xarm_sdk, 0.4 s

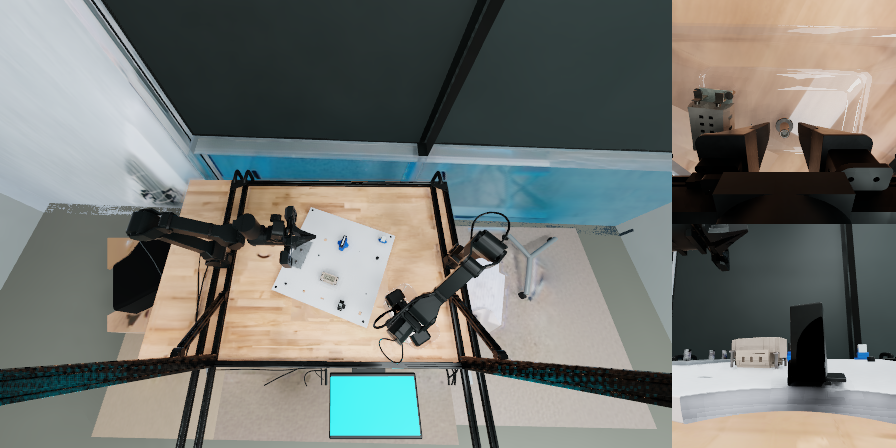R 220 217 19, 0 0 -100, -50 87 0, 29. Camera 467 311 1029, 0 -42 -91, -100 -2 0
arm.set_servo_cartesian([220.1, 217.0, 19.2, 180.0, -0.2, -150.0])
arm.set_gripper_position(307)

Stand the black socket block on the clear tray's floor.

arm.set_servo_cartesian([220.4, 216.7, 25.3, 180.0, 0.1, -149.9])
arm.set_gripper_position(342)
